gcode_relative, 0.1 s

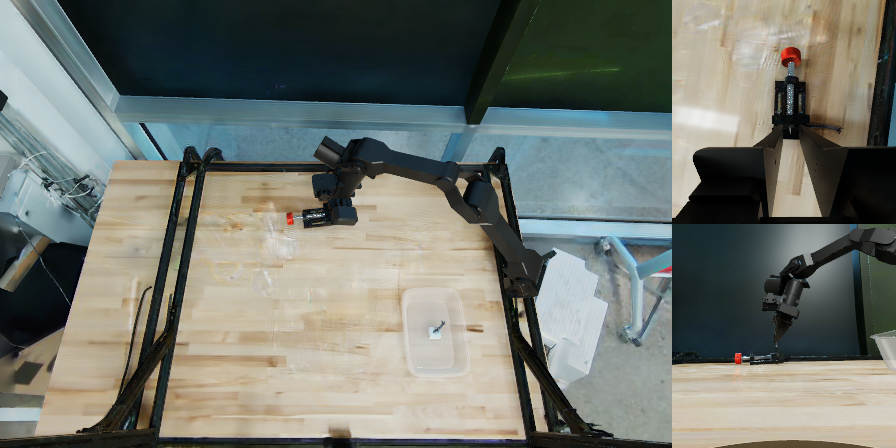R 489 -204 81, 34 5 -94, 15 -99 0, 18. Camera 476 306 1034, 0 -43 -90, -100 -1 0

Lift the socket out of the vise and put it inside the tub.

G91 G1 X-0.5 Y-0.4 Z-2.0 A0.0 B0.0 C0.2 S18.4
